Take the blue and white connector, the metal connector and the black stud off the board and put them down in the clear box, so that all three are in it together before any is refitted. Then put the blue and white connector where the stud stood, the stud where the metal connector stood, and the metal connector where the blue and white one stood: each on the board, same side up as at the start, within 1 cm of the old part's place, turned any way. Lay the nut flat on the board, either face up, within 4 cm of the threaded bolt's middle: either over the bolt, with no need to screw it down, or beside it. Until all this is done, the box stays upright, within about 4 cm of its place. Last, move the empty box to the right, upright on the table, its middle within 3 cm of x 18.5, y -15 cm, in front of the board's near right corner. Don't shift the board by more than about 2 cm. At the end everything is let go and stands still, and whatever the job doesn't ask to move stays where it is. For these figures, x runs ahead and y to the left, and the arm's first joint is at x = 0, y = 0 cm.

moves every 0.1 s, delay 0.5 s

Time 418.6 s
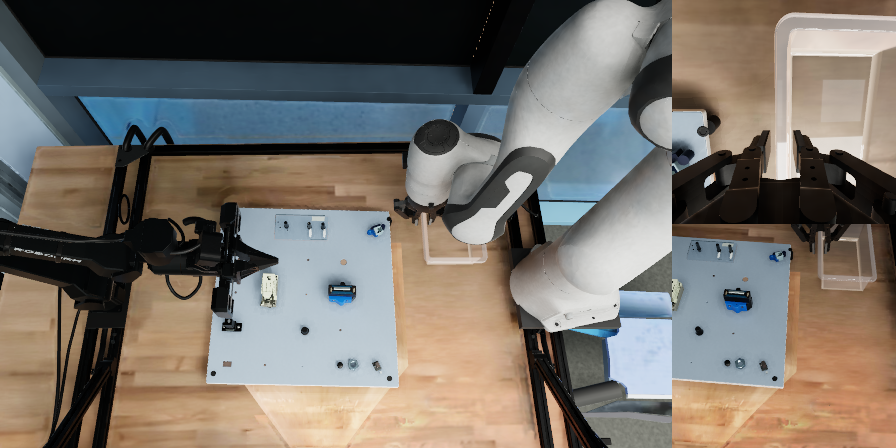C567 R548760364510599500599490502030e591600340

R497472500
R496458499
R497457496
R497460498500500499540
R497461500499500500540
R498477500499500500540
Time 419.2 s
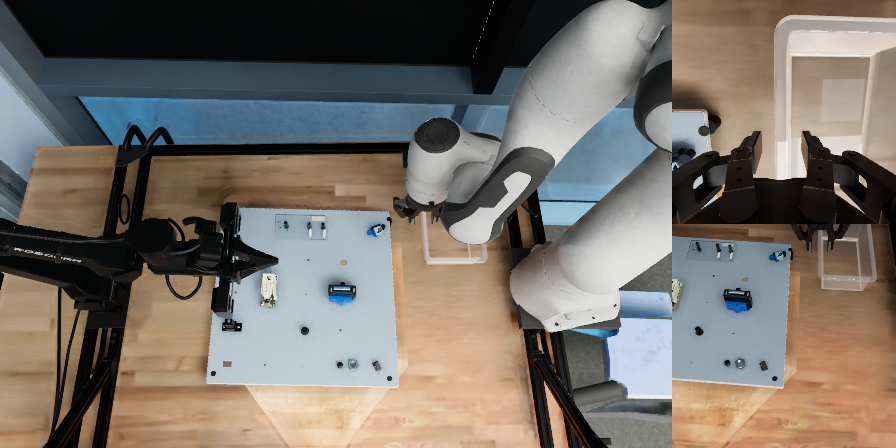C567 R547753365510600501600490502036e598599332

R500493498499500500537
R501504499500500499528
R499502500501500500520
R499499501501500500511
hold
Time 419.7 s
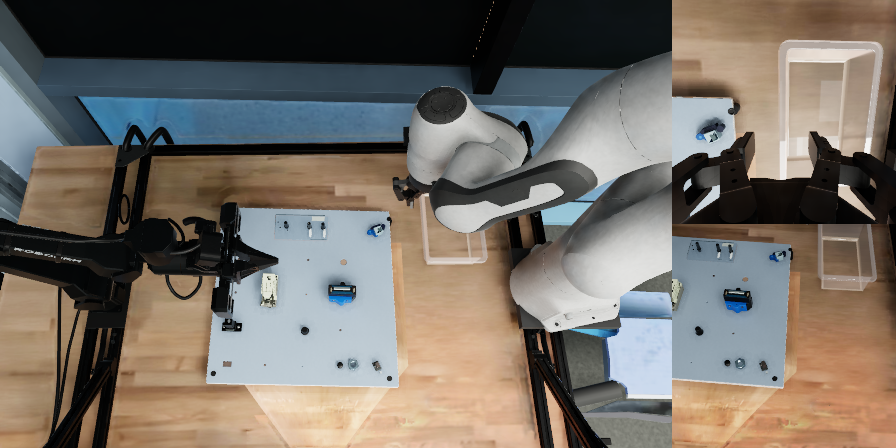C567 R546736364510599500599490502061e613597316

hold
hold
hold
hold
hold
